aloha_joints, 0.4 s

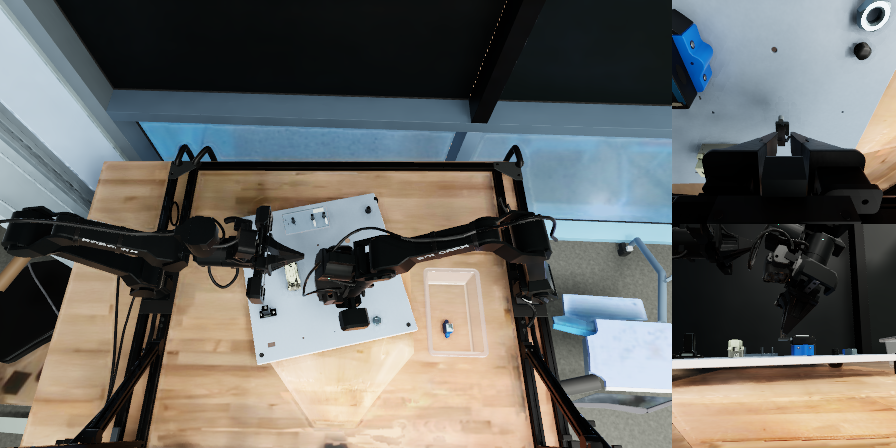R joints 3 115 85 -37 -4 -8, 467 37 81, 40 9 -91, -21 98 0, 11. Camera 449 311 1053, 2 -43 -90, -100 -2 -1
[0.055, 2.000, 1.489, -0.644, -0.068, -0.145, 0.14]

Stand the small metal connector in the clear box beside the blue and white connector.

[0.058, 1.950, 1.440, -0.643, -0.064, -0.136, 0.00]
